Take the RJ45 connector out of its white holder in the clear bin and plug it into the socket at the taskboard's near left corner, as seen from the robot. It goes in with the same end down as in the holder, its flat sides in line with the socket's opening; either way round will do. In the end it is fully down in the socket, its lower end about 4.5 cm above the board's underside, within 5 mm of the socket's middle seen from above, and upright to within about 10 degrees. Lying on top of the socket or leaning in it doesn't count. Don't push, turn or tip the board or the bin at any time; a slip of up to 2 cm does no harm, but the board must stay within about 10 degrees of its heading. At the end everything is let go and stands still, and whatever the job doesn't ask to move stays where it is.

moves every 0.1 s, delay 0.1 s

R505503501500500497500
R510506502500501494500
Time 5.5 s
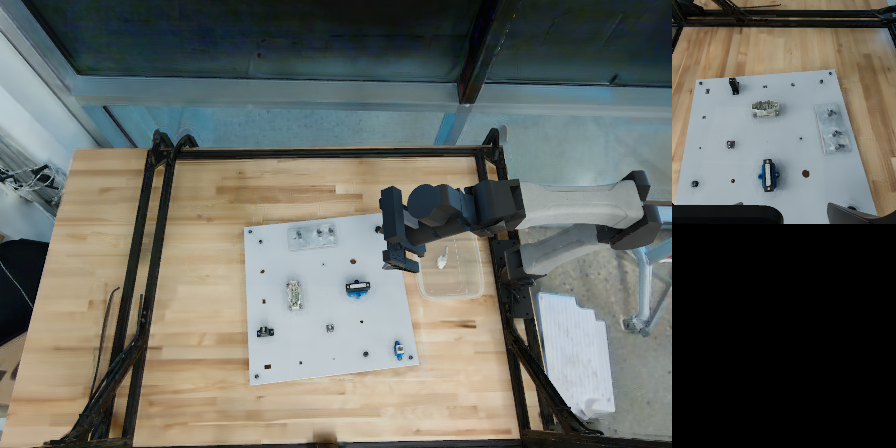C567 R525709325428569499499500600073

R521511505500501487493
R532518507499502481493
R543526509499503474491
R549534510499503469500
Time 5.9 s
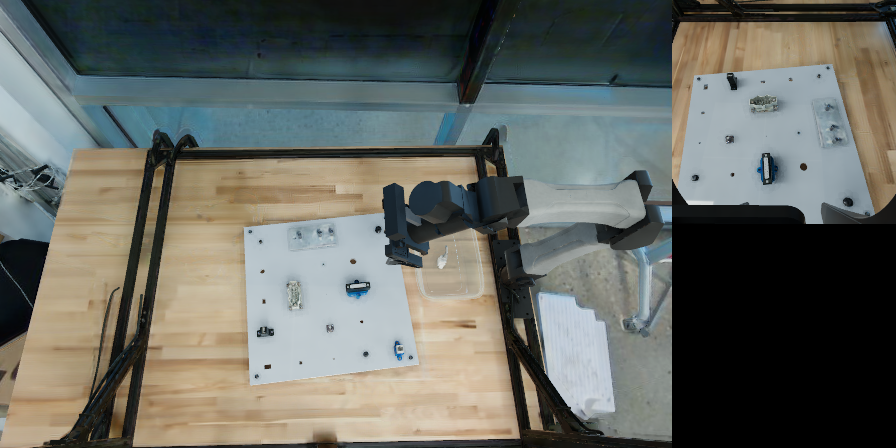C567 R528708327431572500500500600064

R553537508499502466490
R554538508498502465500
R554535507498502465491
R552531507498502465500
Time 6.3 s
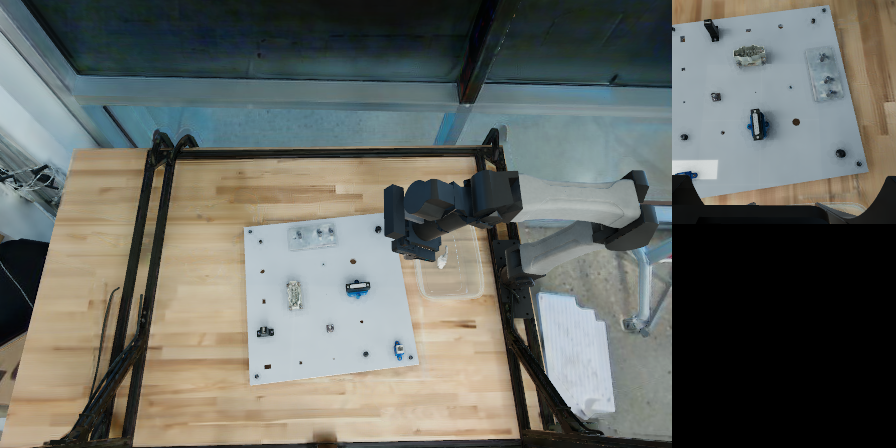C567 R539715330450587502504500600052

R548527505498501466491
R545524505498501466500
R547524506498501469492
R547523507498502472500
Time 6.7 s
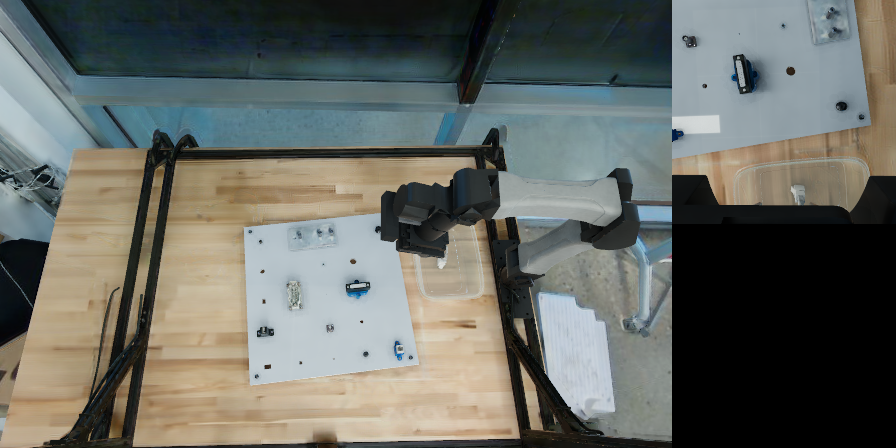C567 R549722332475597501507500600041

R541518505499501478500
R540521503499500481500
R537521503499499484500
R535520504499500486500
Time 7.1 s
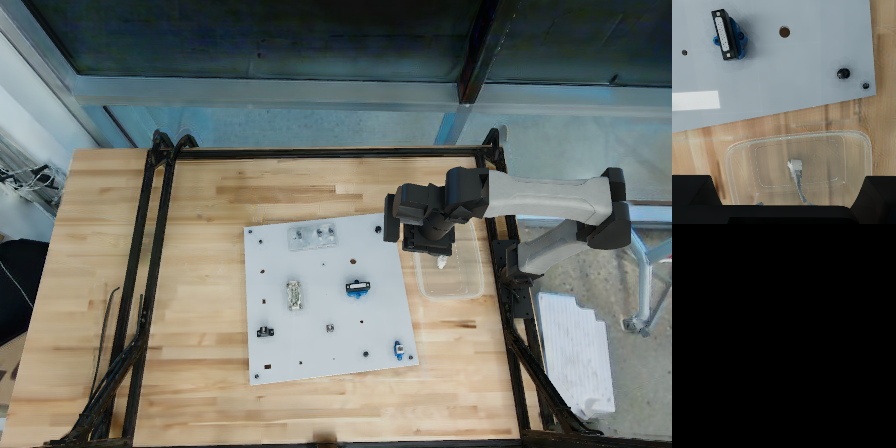C567 R557726333489599500508501600038

R531515504500500489500
R527511503500500492500
R523509502500499493500
R521509503500500493500
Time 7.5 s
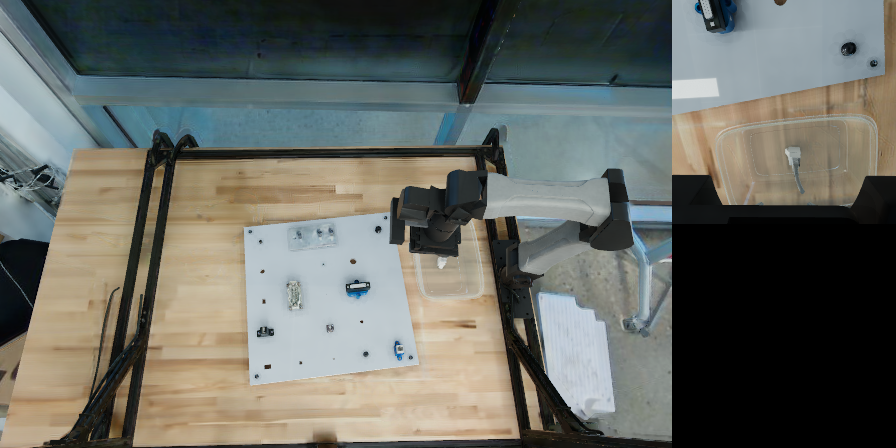C567 R562729334494600500508501600038

R520510503500500492500
R521512503500500492500
R521512502500500492500
R519510502500500493500
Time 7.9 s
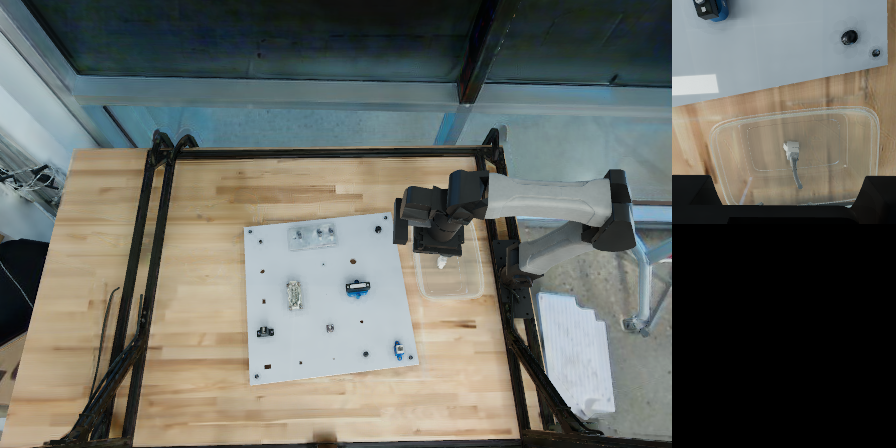C567 R565731334496600499509501600038

R515508502500500494500
R513506502500500495500
R512506502500499495500
R512506501500499495500
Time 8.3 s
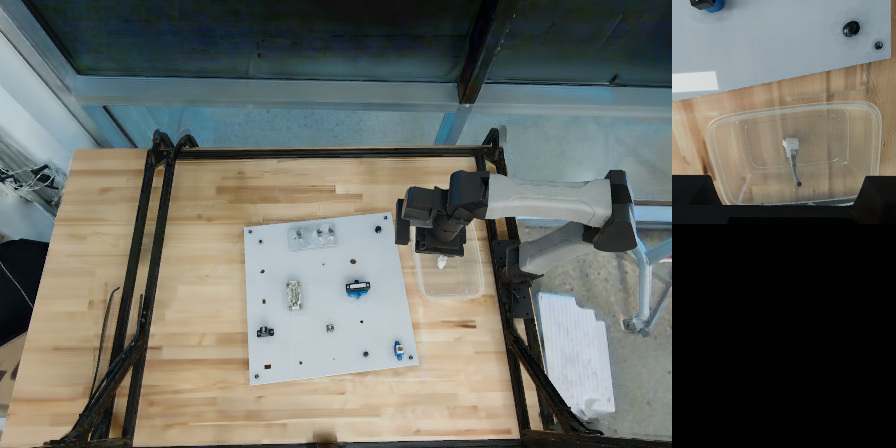C567 R566732335497600499509501600038

R512506501500500495500
R510505501501500496500
R507502501
R505500501
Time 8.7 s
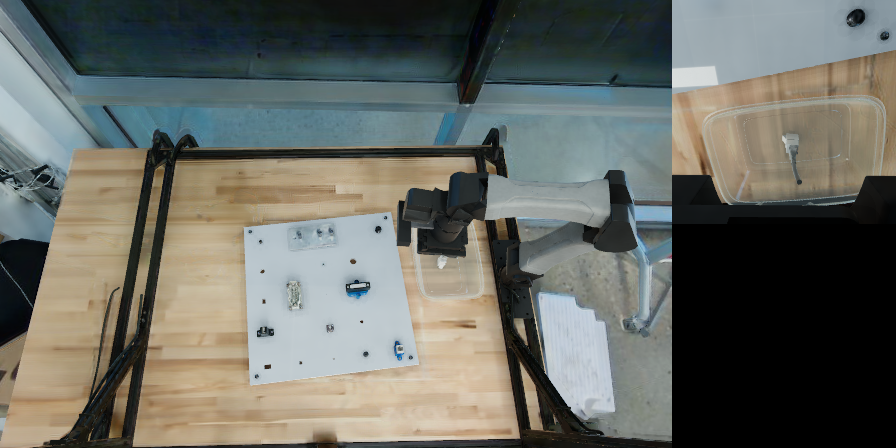C567 R568733335500600499508501600038

R503500501
R503500500
R503500500
R502500499
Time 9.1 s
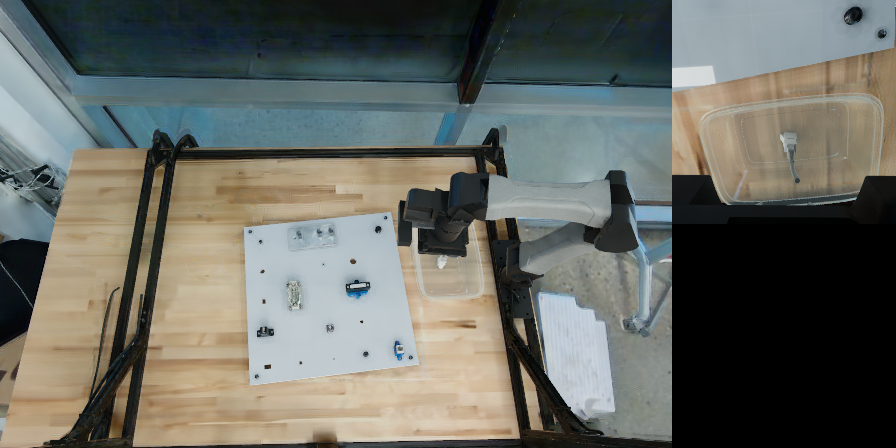C567 R568733335500600500508500600038

hold
hold
R501507502500503502500
R500515504500505505500
R499527505500506508495
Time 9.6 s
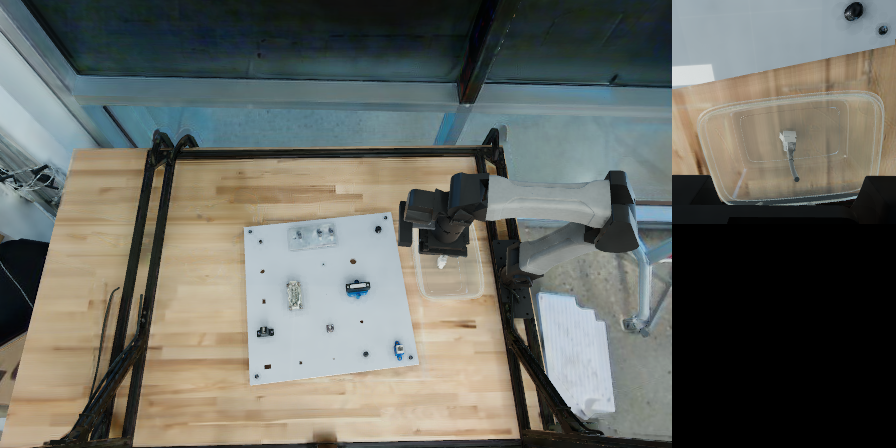C567 R570734335502600500509500600038

R491532506501507511495
R484531506501506513500
R480527505501505512496
R478521504501504512494
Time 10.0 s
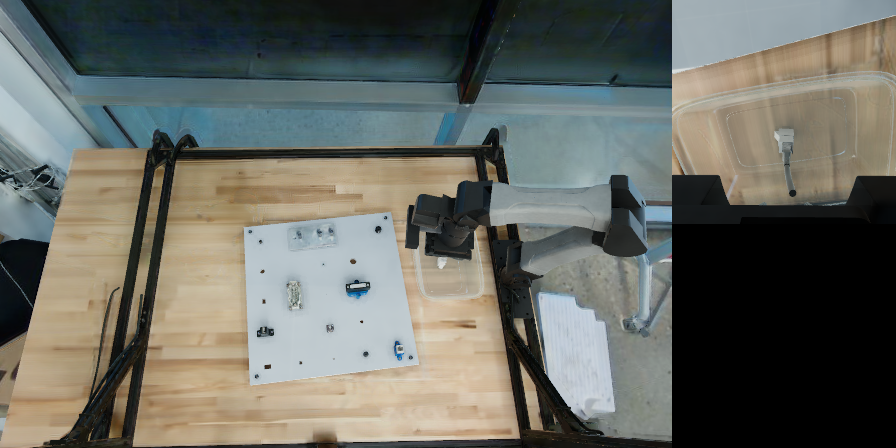C567 R574744336501600500513500599032

R479518503501503510500
R481515502501502509505
R482512502500502508500
R484509502500502507500
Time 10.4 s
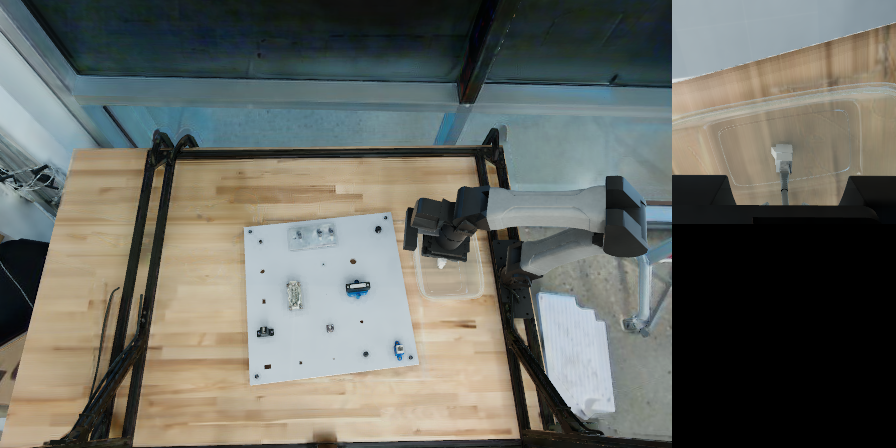C567 R573749337497600501514499599028

R485508501500502506500
R487510501500502505500
R488511501499502504500
R489511500499502504500
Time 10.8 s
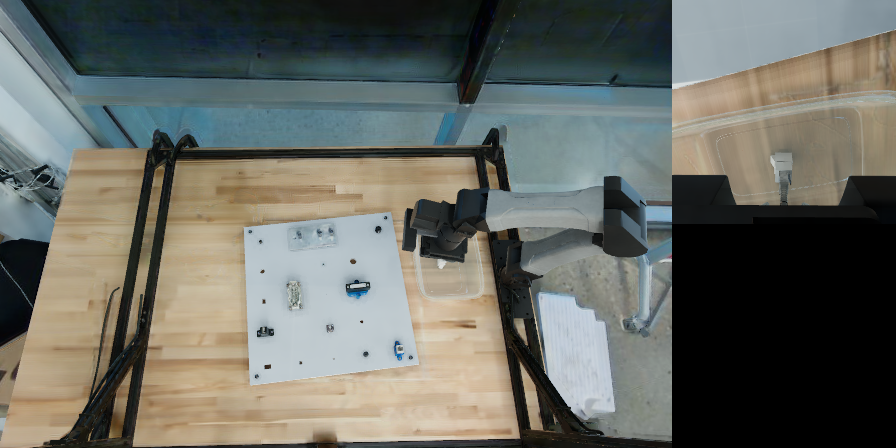C567 R572751337494600502514499599028

R488509500499502504500
R489507500499502503500
R489505500499502503500
R489504500499502503500
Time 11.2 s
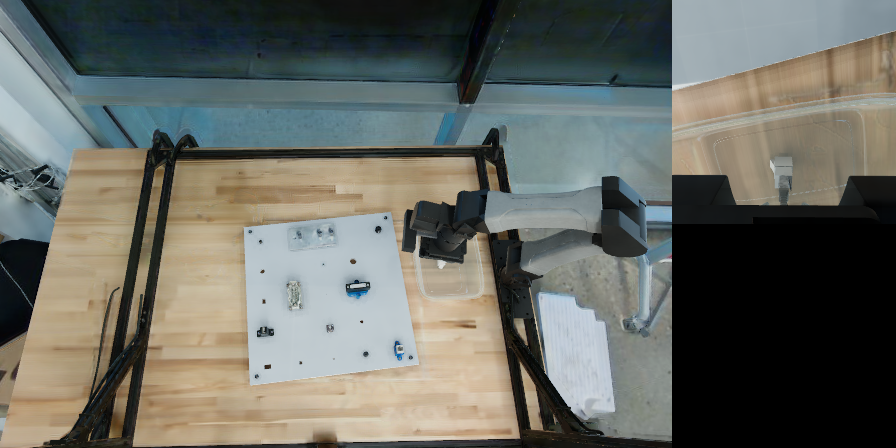C567 R572753337494600502514499599028

R490504500499502503500
R490504500499502503500
R492503500499502502500
R494502499
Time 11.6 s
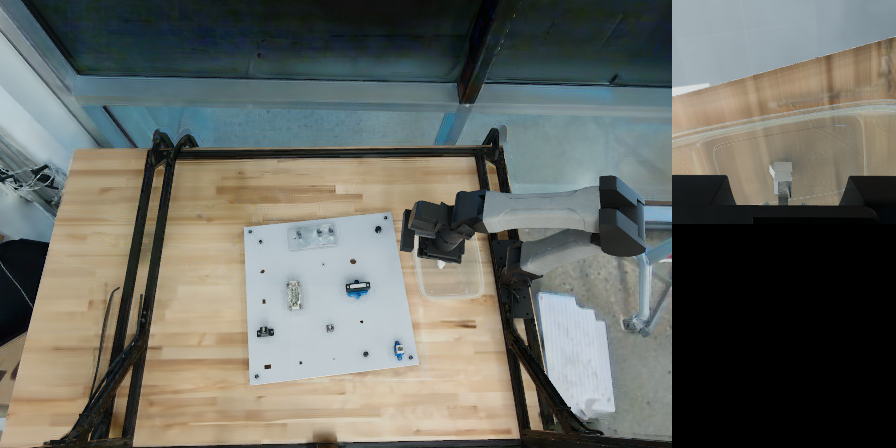C567 R570753337492600502515499599028

R496501499
R498500499
hold
hold
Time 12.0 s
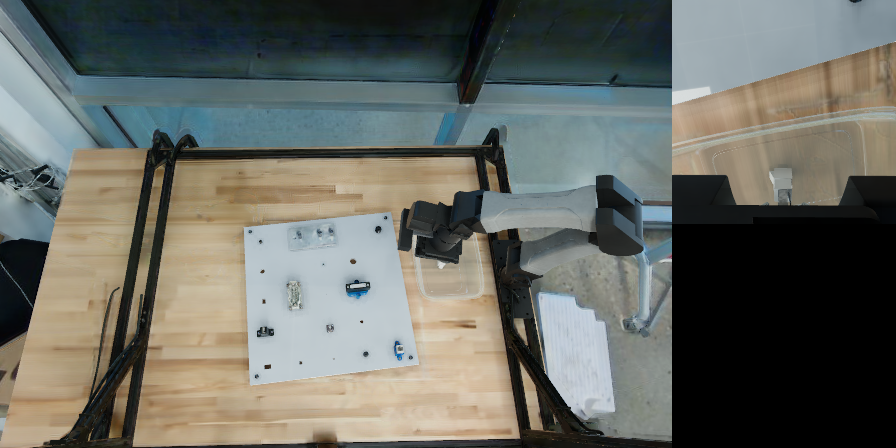C567 R569754337492600502516499599028

hold
R500499498499499500492
R500499498499499500492
R500499498500499500478
R500499499500499500482
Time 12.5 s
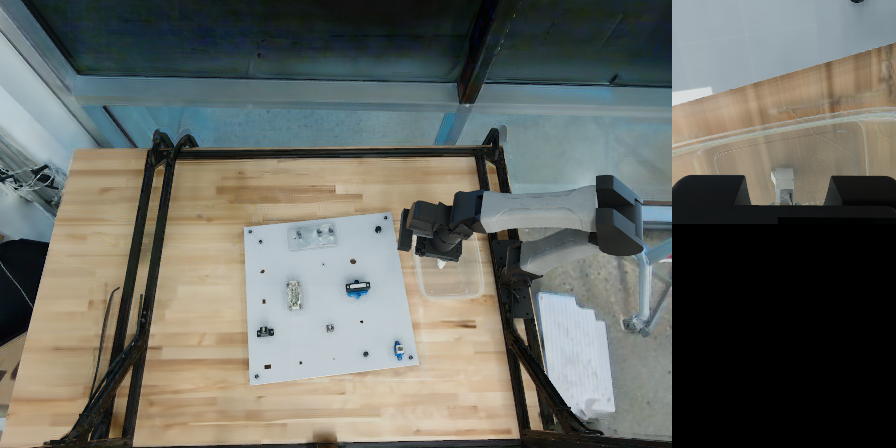C567 R569754337491600502516500599013

R500499499500499500491
R500499499500499500493
R500499499500499500493
R500499499500499500493
R500498500
R501498500501499501493
R501497500501499502493
R501496500501499503493
R501495500501499504493
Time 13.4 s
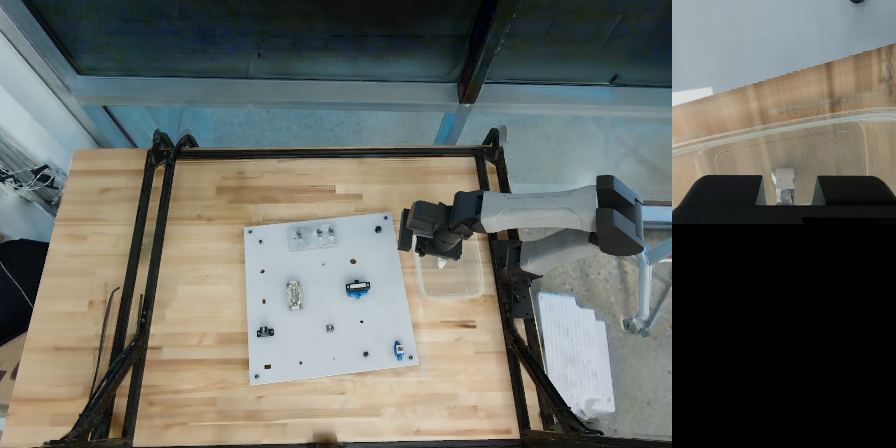C567 R569754337491600502516500599007

R502495499501499504493
R503496499501499504493
R505496499501499503493
R506496498501499504493
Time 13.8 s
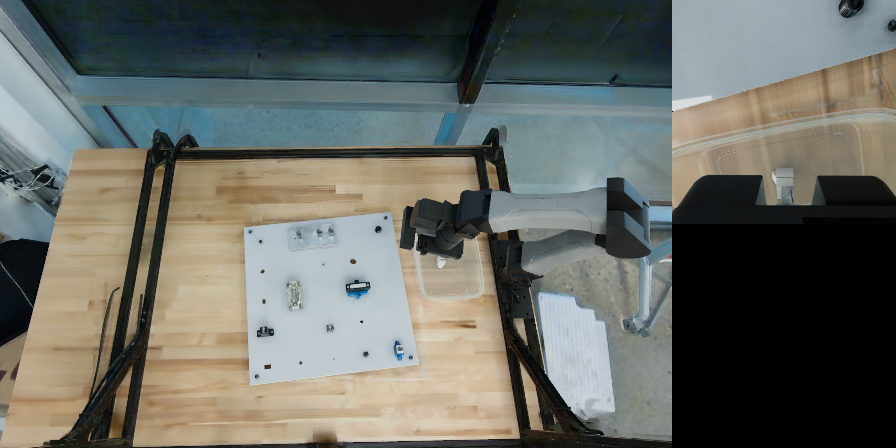C567 R568752337486599503516499599007

R506495498501499505493
R507498498501499503493
R506500499
R506503499
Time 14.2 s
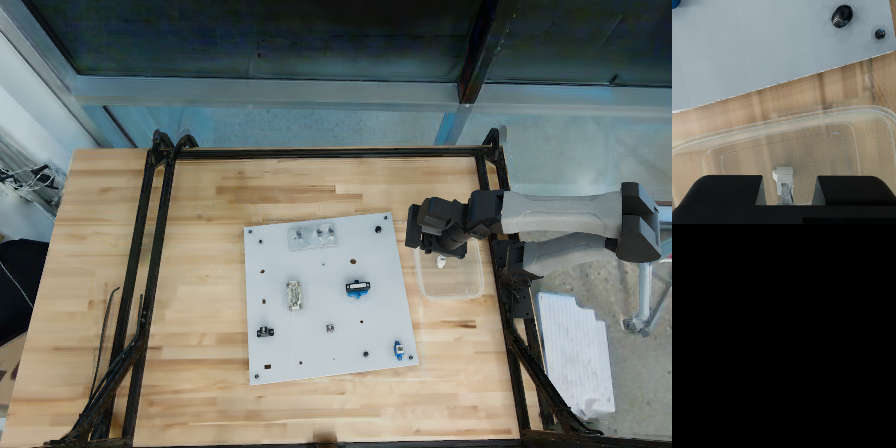C567 R568750337480598504516499599007

R506503499
R506503499
R506503498
R505502499
R504501499
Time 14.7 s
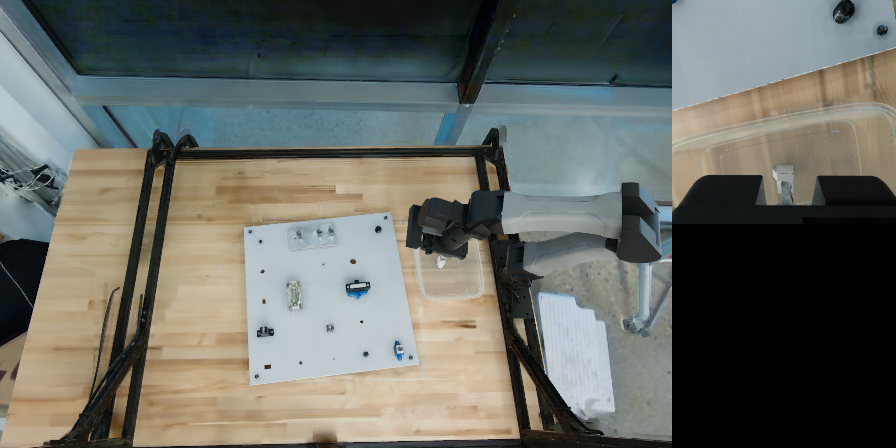C567 R569750337481598504516499599007

R502500499
hold
hold
hold
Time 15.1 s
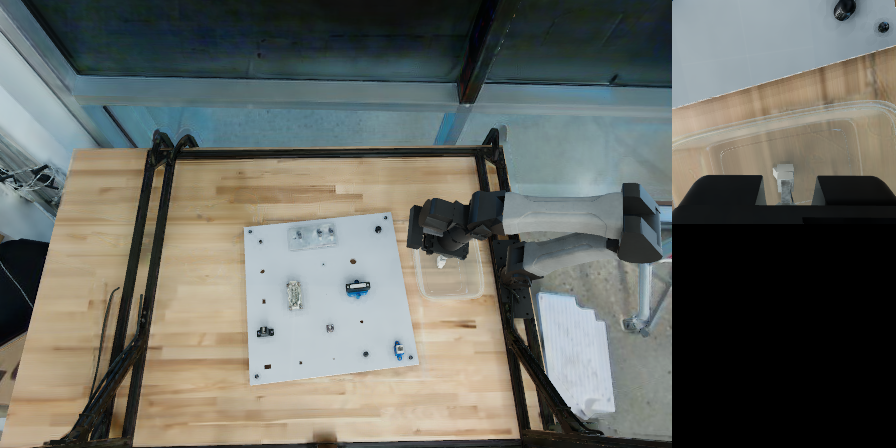C567 R569751337480598504516499599007

R501491500500499500493
R501483500499499501493
R498467497498498502493
R491454494497498504493
R482457483494496506493
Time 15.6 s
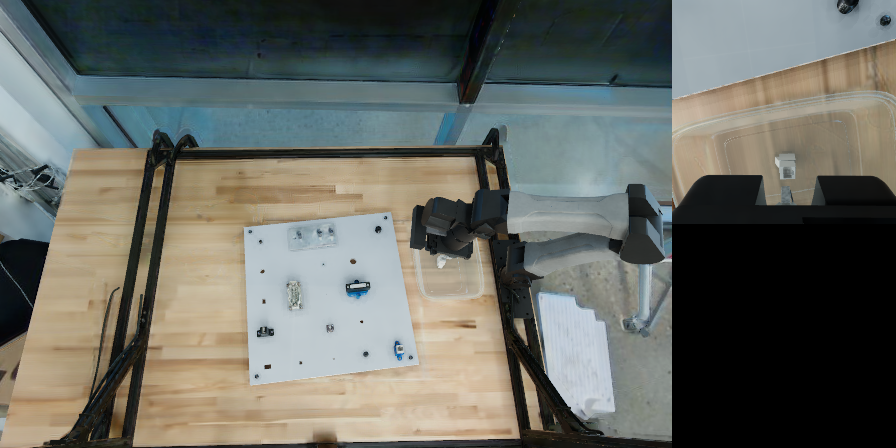C567 R571746336481598503515500599007

R479469471491494506493
R483482466490495504493
R481489463489497503493
R475492462490499504493
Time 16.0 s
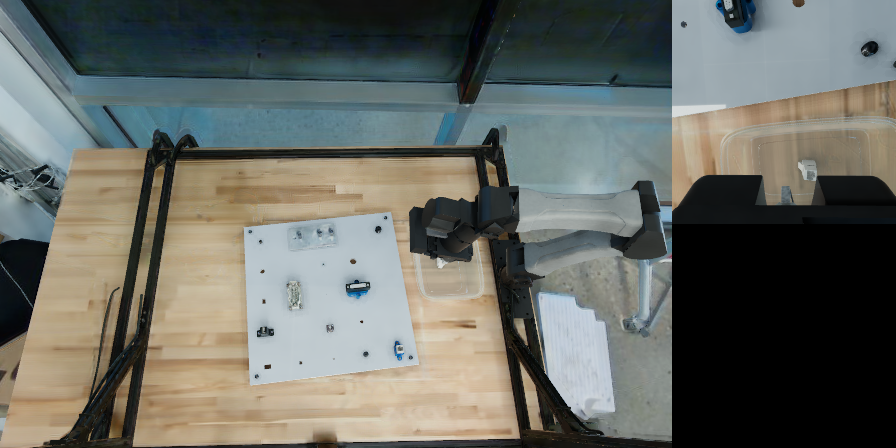C567 R565738329475597495505506600007

R469493460490499505493
R464492459489499507493
R458491459489500509493
R455490458489500511493
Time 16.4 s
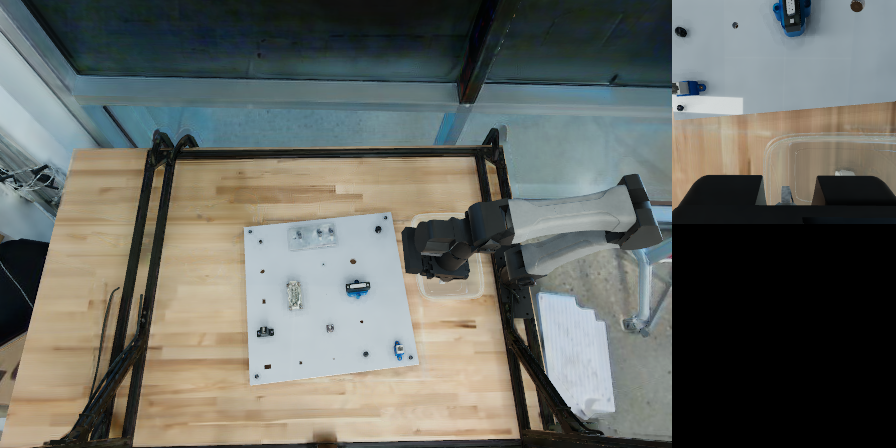C567 R562738317477596486499515599007

R454490456489500511493
R454490456488499511493
R453489455488499511493
R453490455487498512493
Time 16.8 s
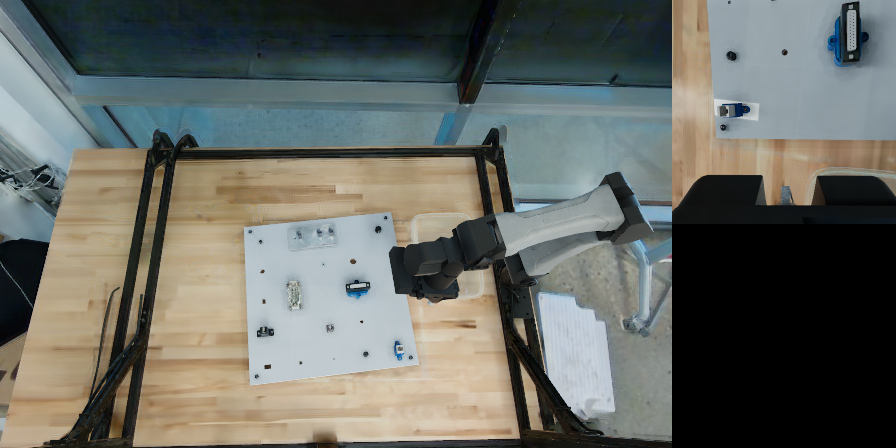C567 R554737305474594477493522597007

R456491457486498512493
R460491462486498512493
R464495468489500510493
R468498472492501508493
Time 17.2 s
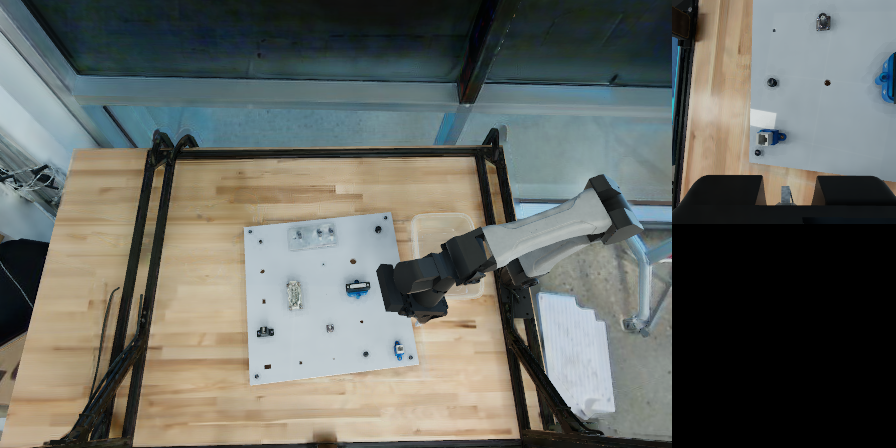C567 R547738294470589466487531594007

R471500476494501506493
R474500480495502505493
R476499483496502505493
R478496487496502505493
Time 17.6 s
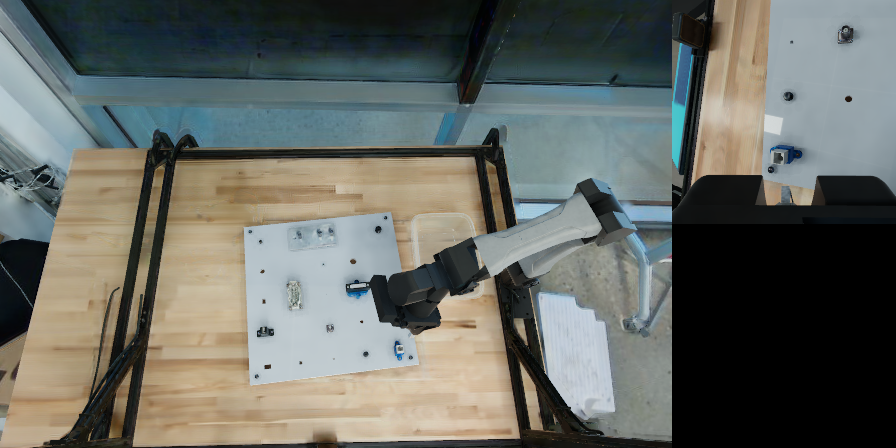C567 R544740289469588463485533593007

R479497488496502505493
R480499490497503505493
R480501489497502505493
R482504489497502504493
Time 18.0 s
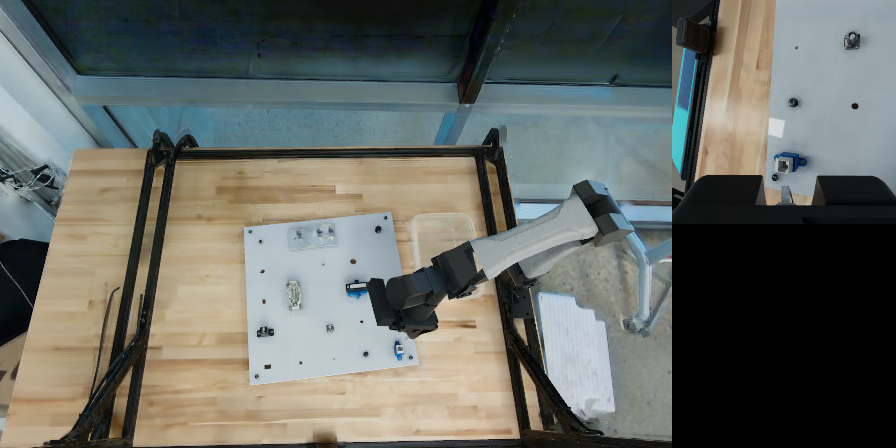C567 R542741287467587462484534593007

R484504492497502503493
R486503494498503503493
R488502495498503502493
R489503495498502502493
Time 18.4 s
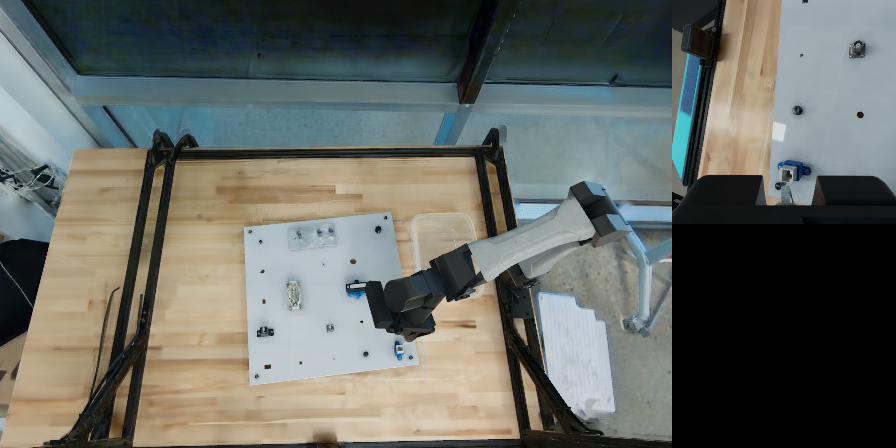C567 R540741286466586461483535592007

R490503496
R490503496
R492503497
R495502498
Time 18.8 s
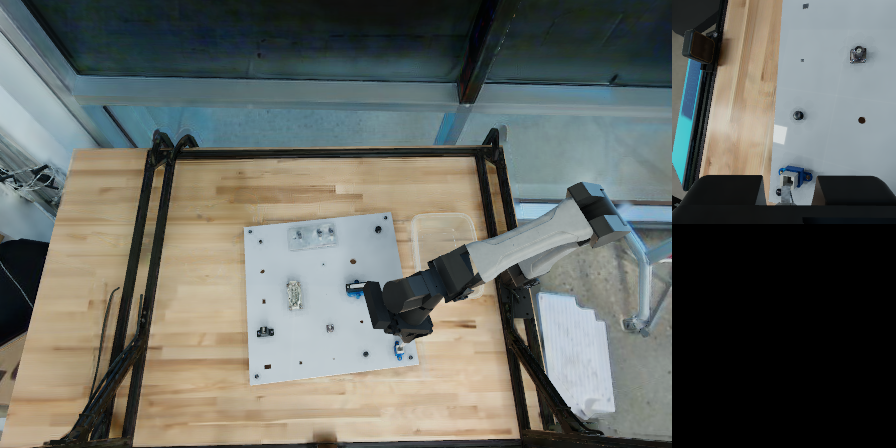C567 R539741285465585461484536592007

R497500499
hold
hold
hold
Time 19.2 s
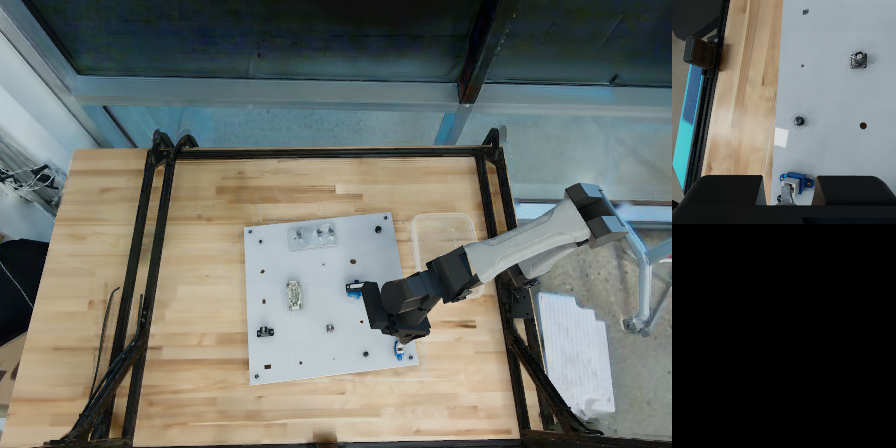C567 R537742285463584461484536592007

hold
R501502499
R501503497
R502504496500499499493
R502505495501498498493
R502506497501498498493
R501506498
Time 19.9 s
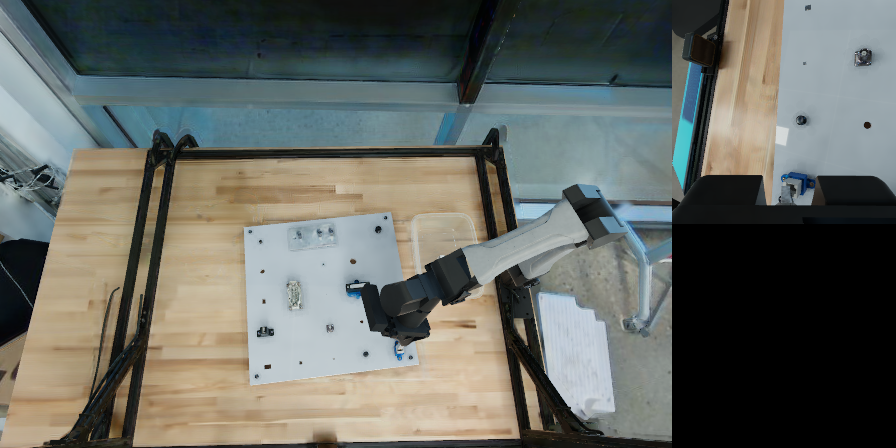C567 R538743284465585460484536592007

R500504498501499499493
R500503498
R500504499501499498493
R499504499
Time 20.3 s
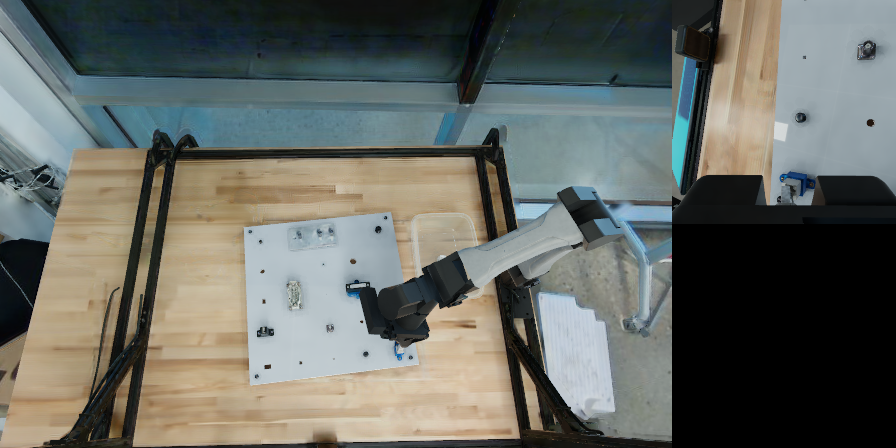C567 R538745283467586461484536592007

R499503499
R498501499
R498500499
hold
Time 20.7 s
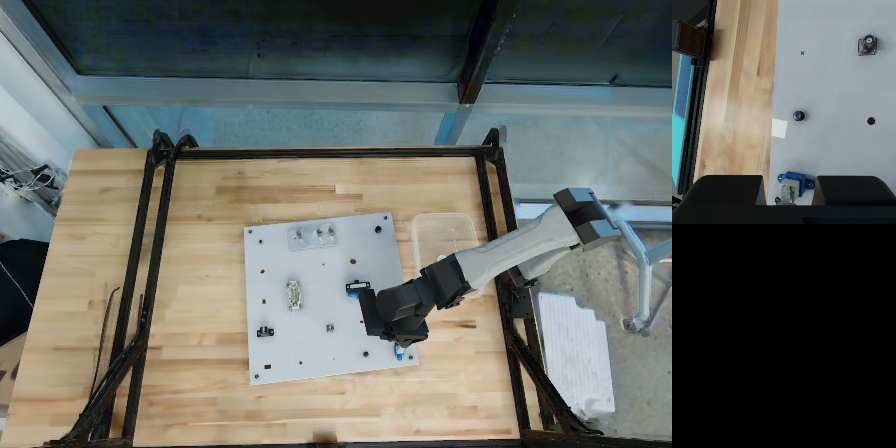C567 R538746283468587461485536592007

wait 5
R501500501
R504499503500501500493
R505499504
R508501506
R510501508
R509501508
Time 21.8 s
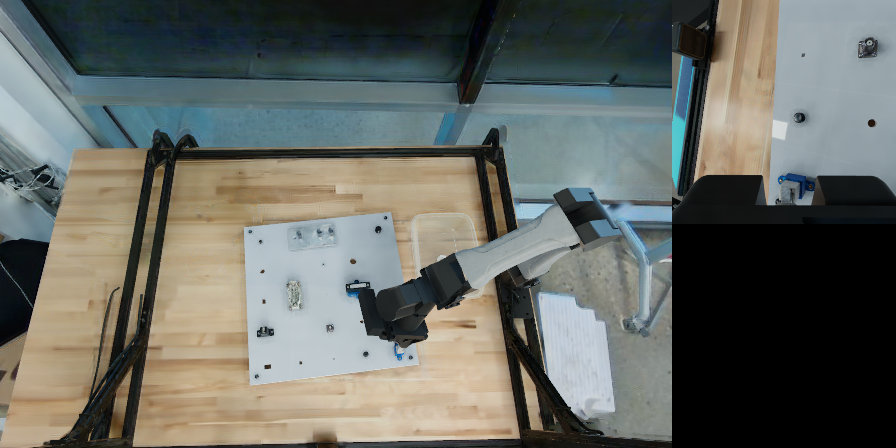C567 R538746283467586461484536592007

R509501507
R510501506
R510502506501501497493
R510502506501501497493
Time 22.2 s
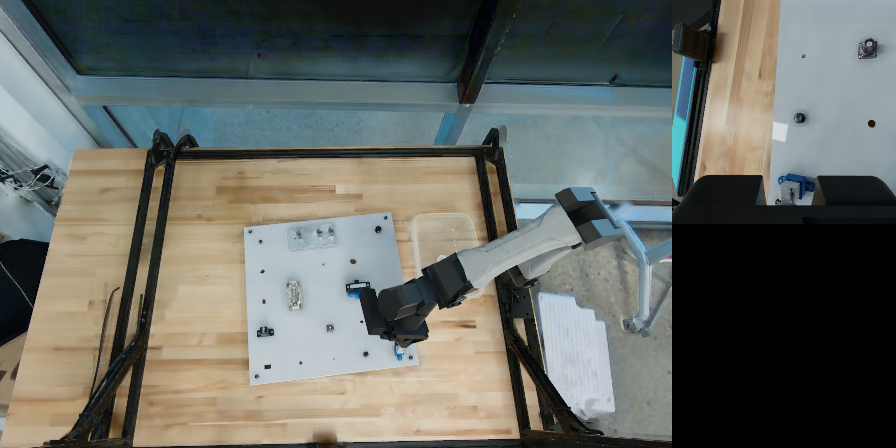C567 R538746283466586461484536592007

R510501506501501497493
R509501506501501497493
R507499504
R500500500500500500493
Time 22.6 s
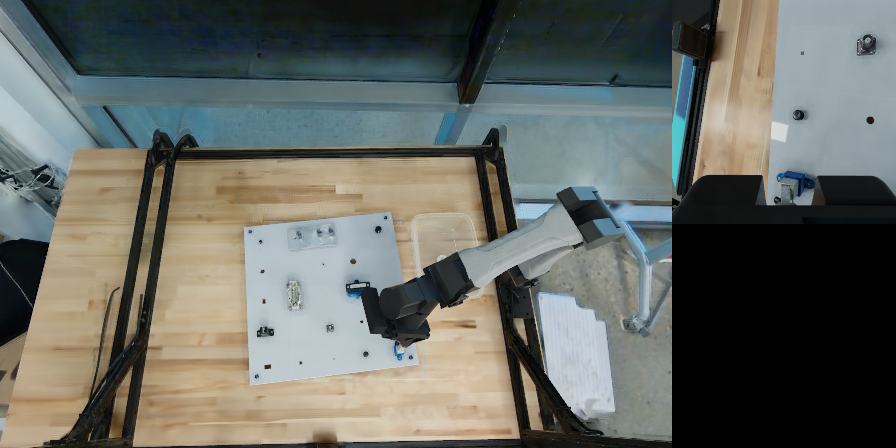C567 R539746284466585461484536592007

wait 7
R500502500
R500503501
R500505501503500498493
R500505501505500497493
R499506501507500495493
R499506501510500493493
R499506501513500493493
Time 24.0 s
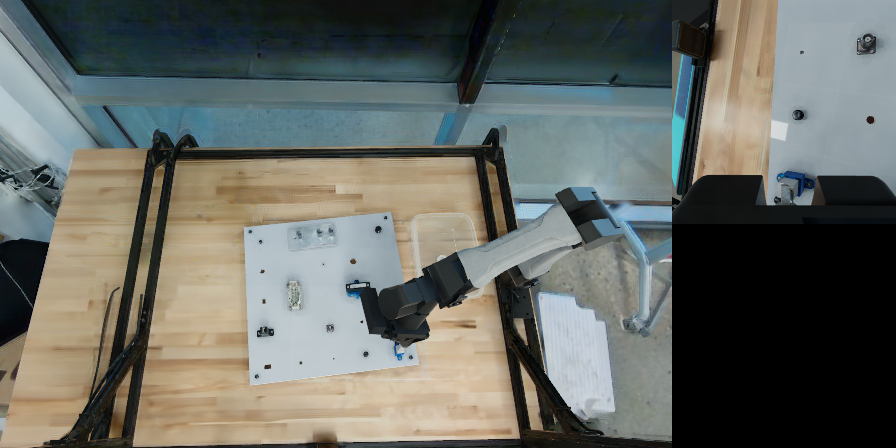C567 R539747284468586461485536592007

R499505501514500493493
R499505501514501493493
R499506501514501492493
R499506501515501492493
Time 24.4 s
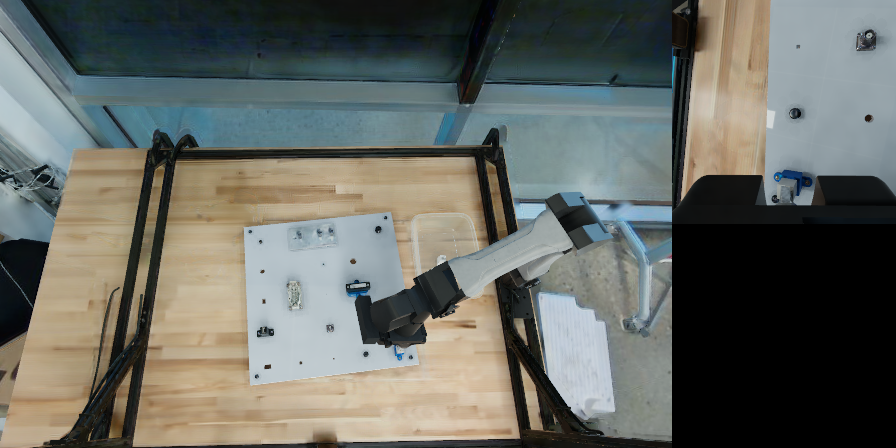C567 R538747283474592470486527595007

R499507501515501492493
R499507501514501493493
R498508500514501493493
R498508500513501494493
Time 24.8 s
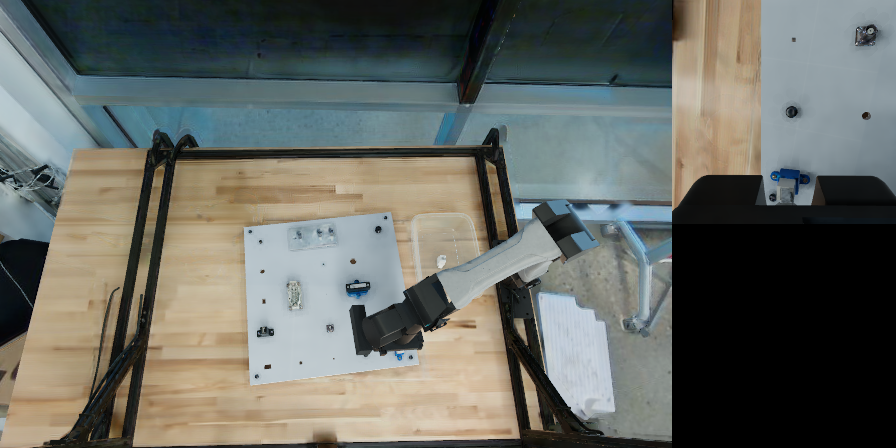C567 R538747283481596480488517598007

R498508500513501494493
R498508499512501495493
R497507498511501496493
R496506498509501497493
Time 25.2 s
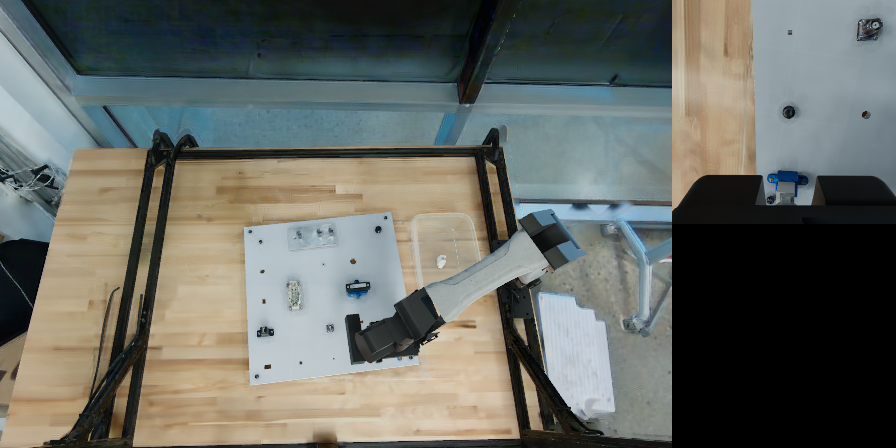C567 R538749282487599490488508599007

R495503497507501498493
R495503497505501499493
R495503497504500500493
R495503497503500501493
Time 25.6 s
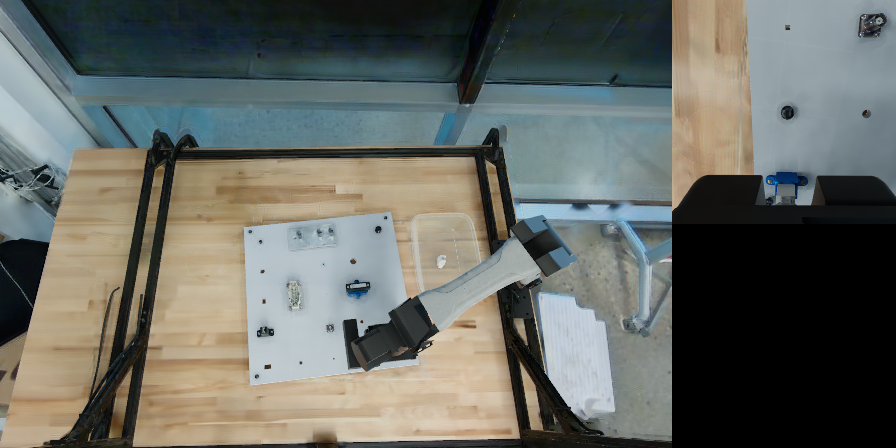C567 R538750282490599495489504599007

R494503497503500502493
R500500500500500500493
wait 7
R500500500500500500522
R500500500500500500521
R500500500500500500520
R497500498
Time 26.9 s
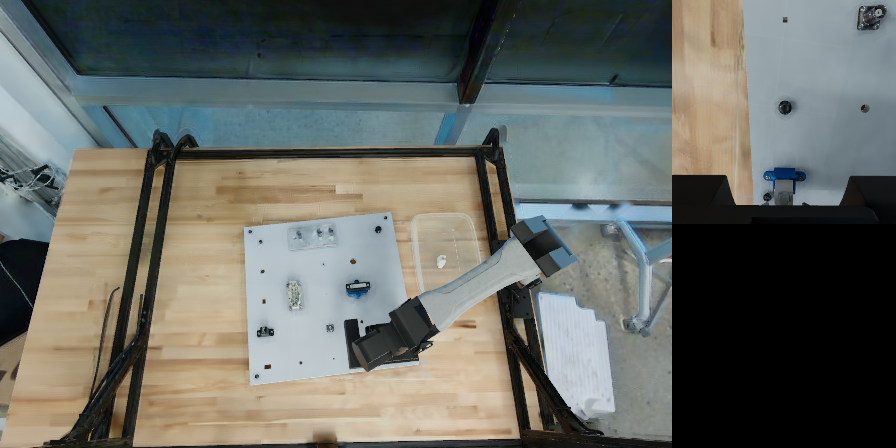C567 R539749283492600496489503599029

R496500498
R496500498
R497493498500500504500
R499486498501500506500
R503471499502501509518
R507456501502501513518
